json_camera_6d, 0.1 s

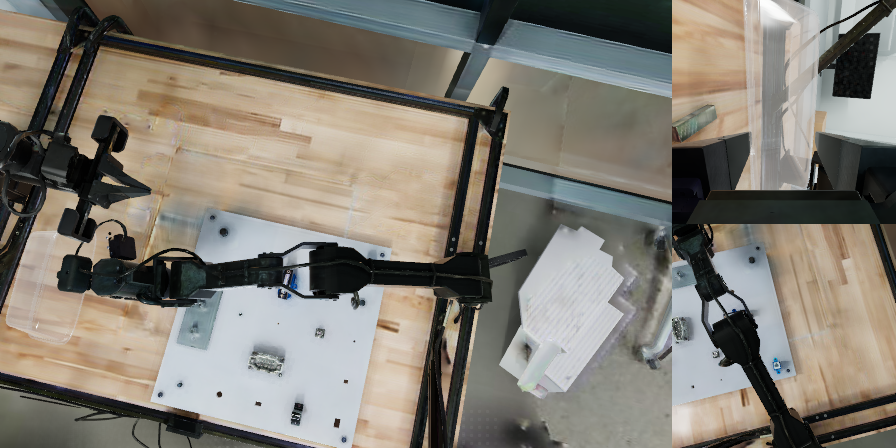R -475 98 893, -95 -3 32, -31 -23 -92, 53. Camera 991, 0 -22 -98
{"arm": {"position": [-0.475, 0.098, 0.893], "rotation": [-0.100, 0.972, -0.211, -0.307, -0.232, -0.923], "gripper": 0.053}}

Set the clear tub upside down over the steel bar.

{"arm": {"position": [-0.475, 0.097, 0.886], "rotation": [-0.100, 0.972, -0.211, -0.315, -0.233, -0.920], "gripper": 0.080}}
